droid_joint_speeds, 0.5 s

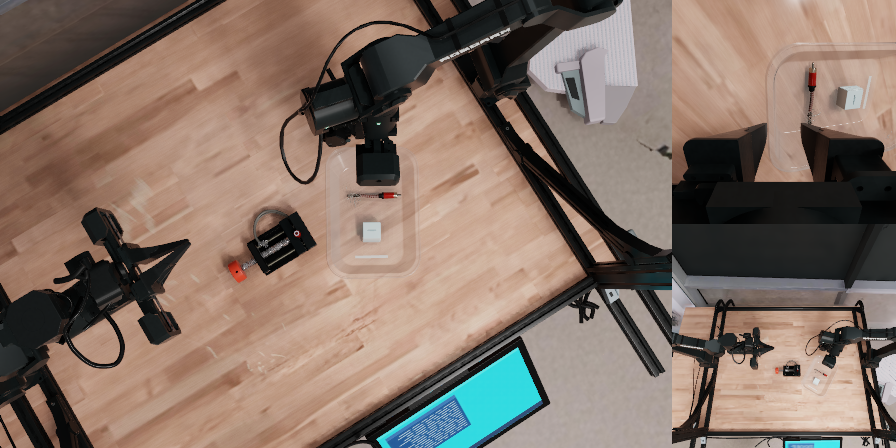R joints -11 79 51 -56 -16 20, 240 3 88, 15 25 -96, 48 83 29, 31. Camera 400 152 1180, -4 -7 -100, -86 52 0

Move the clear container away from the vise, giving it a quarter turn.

[-0.19, 0.01, -0.02, -0.01, -0.13, -0.21, 0.56]
